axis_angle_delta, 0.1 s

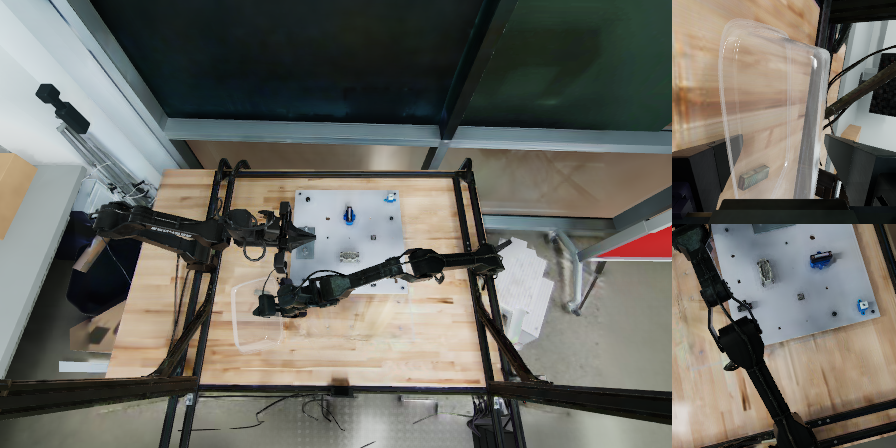R 692 169 59, 83 18 -52, 51 11 85, 78. Camera 470 319 1041, 1 -42 -91, -100 -2 -1

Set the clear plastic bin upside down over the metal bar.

position: -0.6 -0.1 -0.2; rotation: -0.25 0.97 0.00 2.0; gripper: 8.0
